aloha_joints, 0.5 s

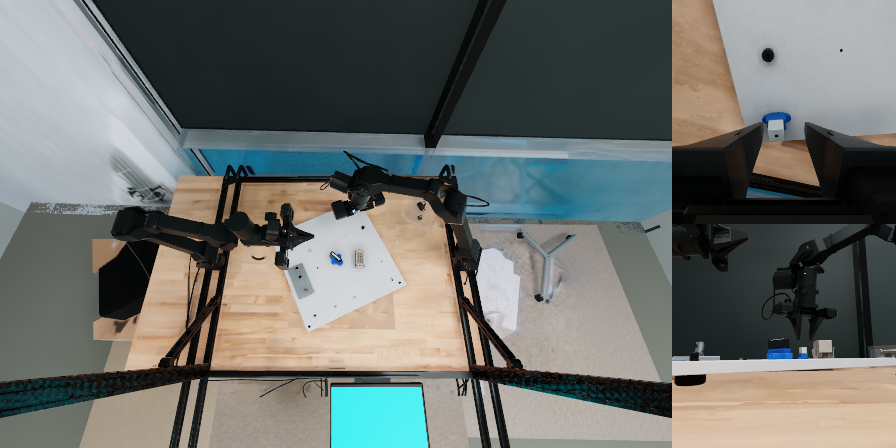R joints -22 122 105 -67 4 46, 398 -171 95, 7 -10 -99, 93 37 3, 36. Camera 459 307 1025, 1 -42 -91, -100 -2 -1
[-0.383, 2.131, 1.826, -1.170, 0.065, 0.805, 0.45]

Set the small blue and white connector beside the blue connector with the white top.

[-0.421, 2.155, 1.856, -1.141, 0.106, 0.692, 0.44]
